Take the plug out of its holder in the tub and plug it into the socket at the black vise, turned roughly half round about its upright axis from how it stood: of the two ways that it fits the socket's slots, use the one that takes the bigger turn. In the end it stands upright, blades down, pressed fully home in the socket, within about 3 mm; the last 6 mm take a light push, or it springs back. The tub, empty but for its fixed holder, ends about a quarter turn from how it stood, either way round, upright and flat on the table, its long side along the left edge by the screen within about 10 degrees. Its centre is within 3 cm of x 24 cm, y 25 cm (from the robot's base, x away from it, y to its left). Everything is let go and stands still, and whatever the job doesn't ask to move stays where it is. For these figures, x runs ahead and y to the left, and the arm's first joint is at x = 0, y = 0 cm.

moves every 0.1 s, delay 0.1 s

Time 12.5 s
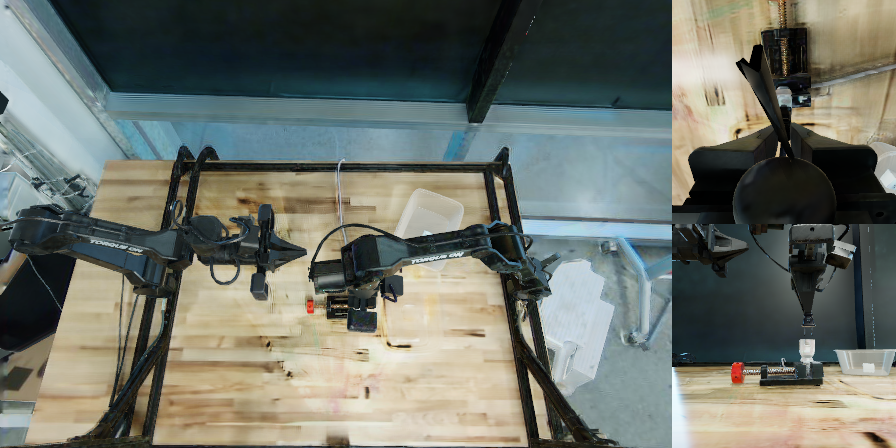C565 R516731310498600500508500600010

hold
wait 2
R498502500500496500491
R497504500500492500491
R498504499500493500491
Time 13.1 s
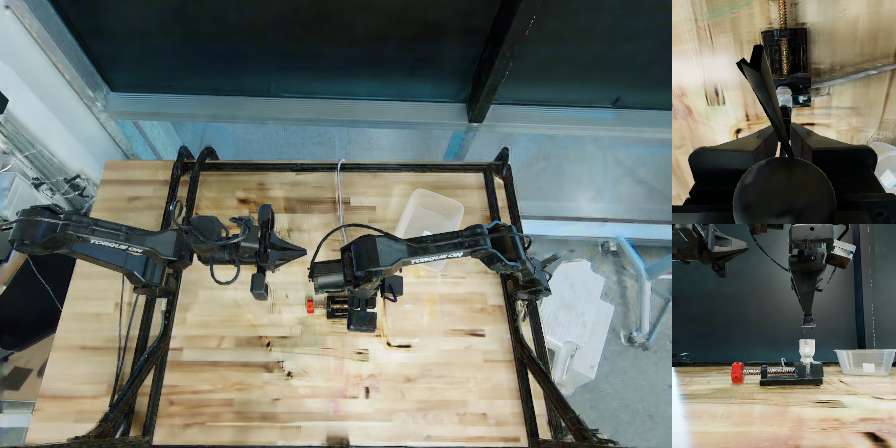C565 R516731310499600500506500600010

R499504500
R500505500
R500506500
R501506500
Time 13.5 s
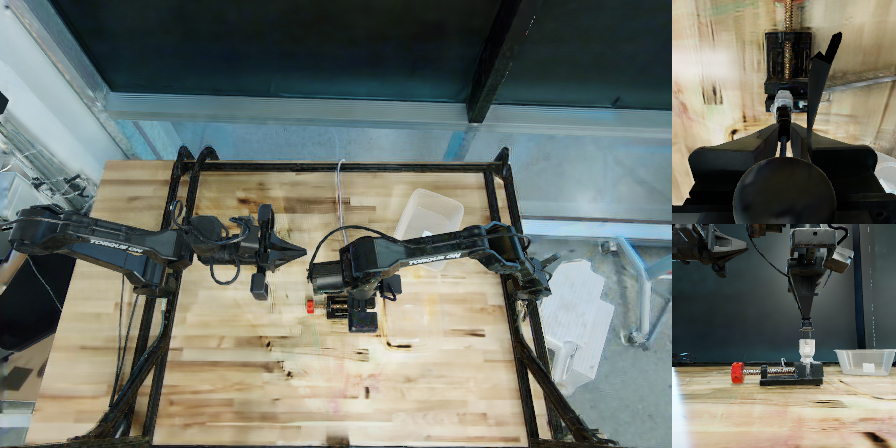C565 R515733310498600500501500600010

R501504500
hold
hold
hold
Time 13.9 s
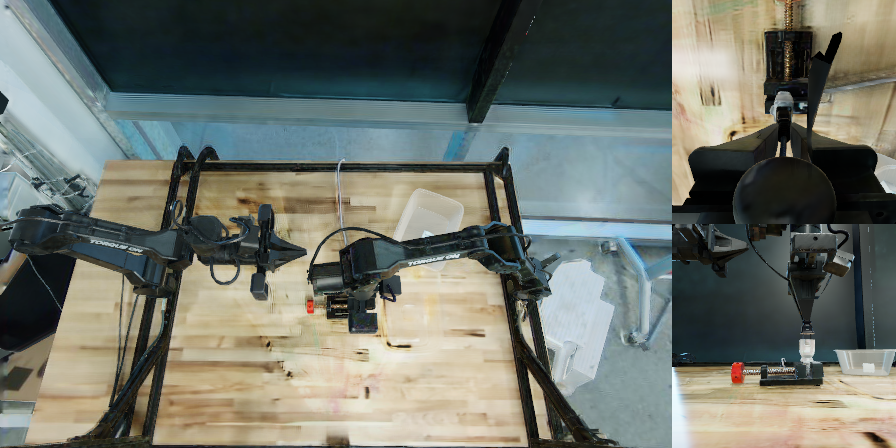C565 R515734310499600500501500600010

hold
R500503500
R500506500
R500505500
R500505500
R500505500
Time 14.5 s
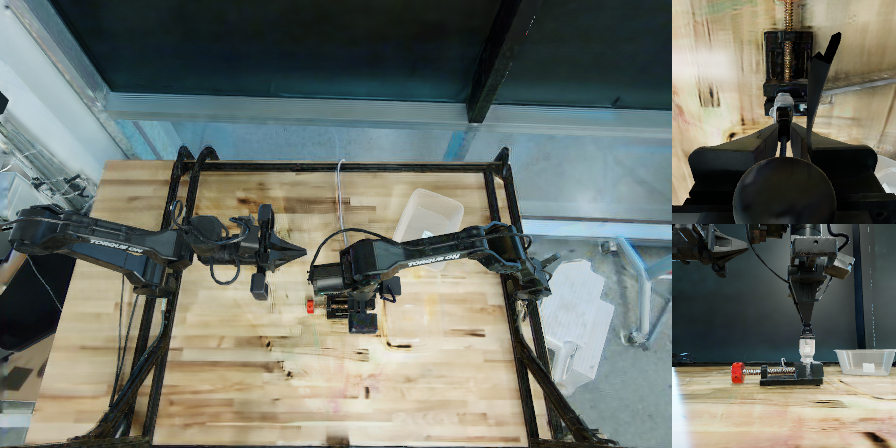C565 R515736310498600500501500600010

R500506501
R500503500
hold
R500502500
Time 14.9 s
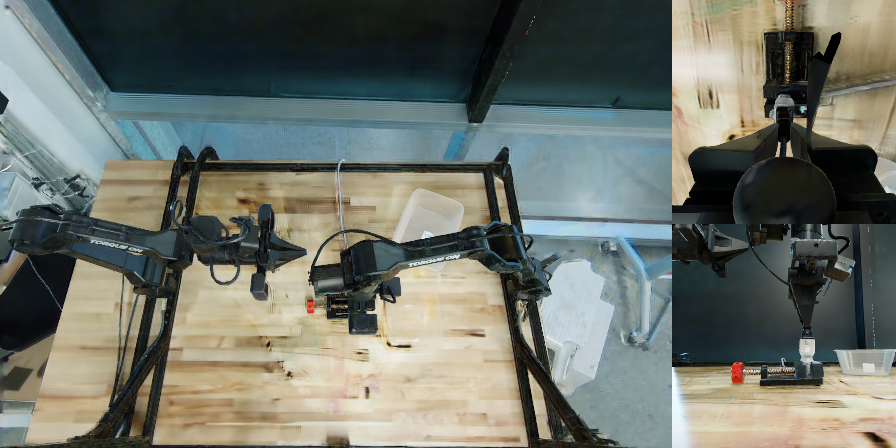C565 R515737310498600500501500600010

R500502501
R501503500
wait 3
R500500500500500500521
R500498500500500500521
R500499500500500500517
hold
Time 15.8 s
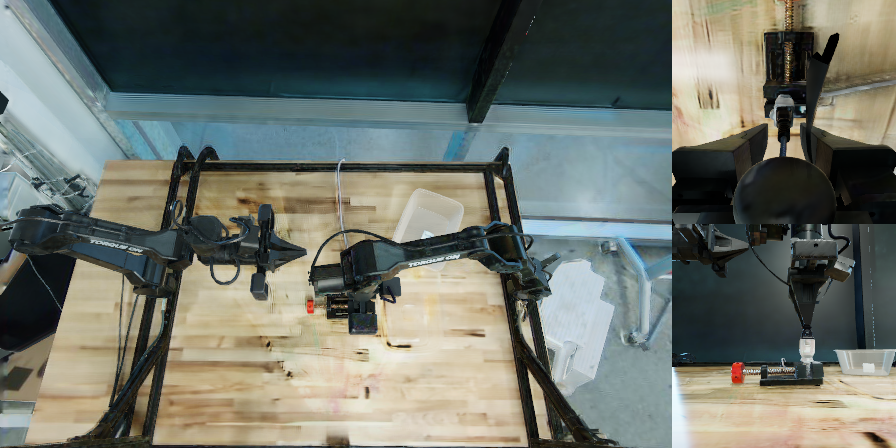C565 R515737310498600500501500600030

hold
hold
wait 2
R511491500
R520481500
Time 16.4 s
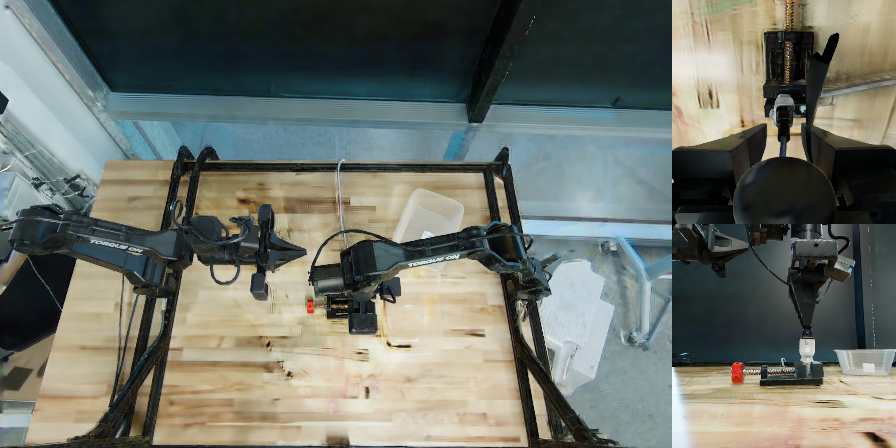C565 R516736310498600500501500600030

R525481502499504500508
R524484505499507501508
R523490508498513502505
R520494510497517504500
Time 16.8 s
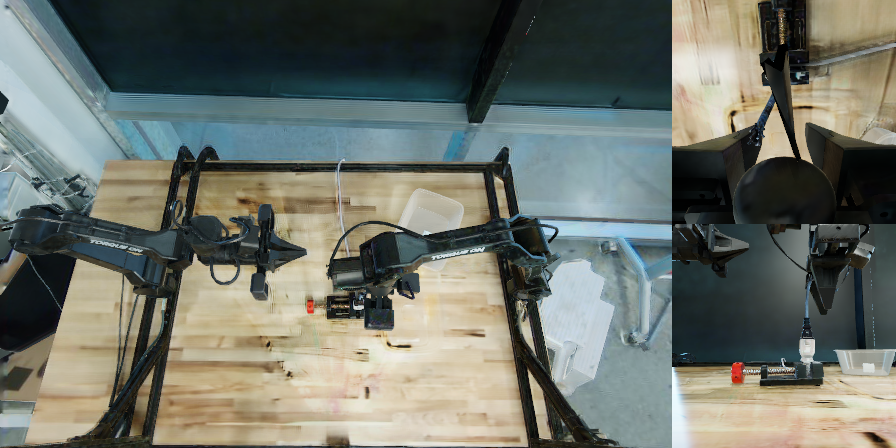C565 R526729312496600499510501600037

R520498514497519504500
R520501516497520504500
R520503517497520504500
R520503517497519504500
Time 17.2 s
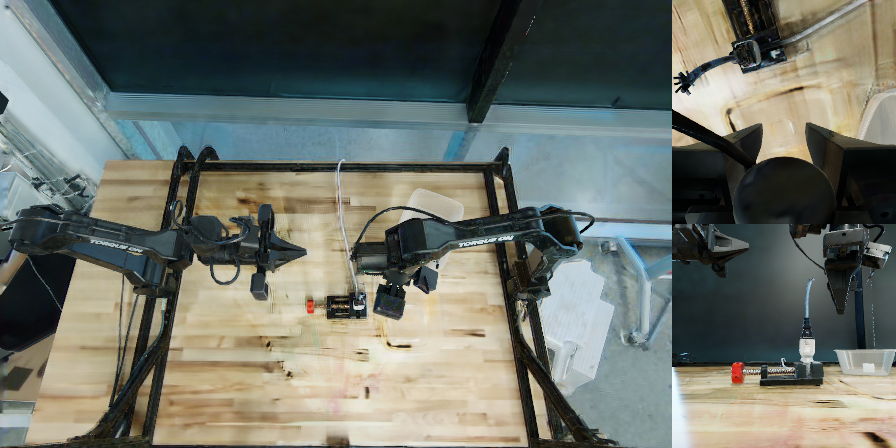C565 R533729317491600498533505594037

R520503517497519504500
R520503517497519504500
R520503517497519504500
R520504518497519504500
